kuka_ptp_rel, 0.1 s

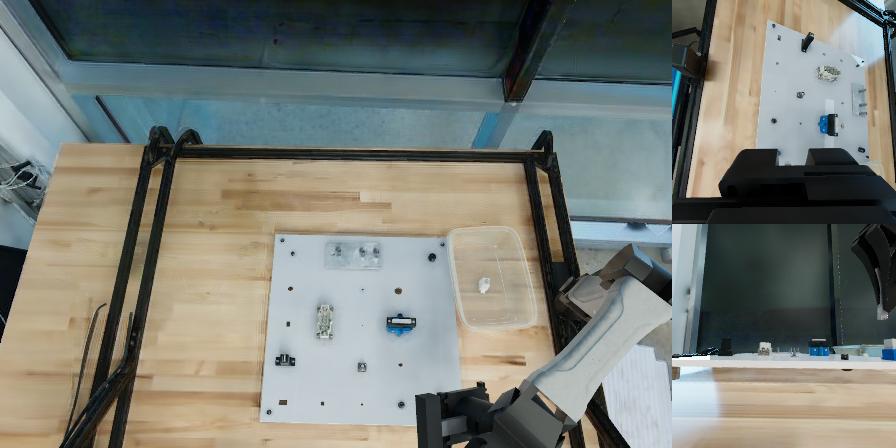R joints 46 106 88 -66 30 36, 280 198 121, 43 -27 -86, 6 -94 33, 7. Camera 484 285 1009, 0 -42 -91, -100 -2 1

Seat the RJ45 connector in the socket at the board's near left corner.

PTP_REL {A1 0.02, A2 0.03, A3 -0.43, A4 0.41, A5 -0.07, A6 -0.11}
GRIP(0.0)
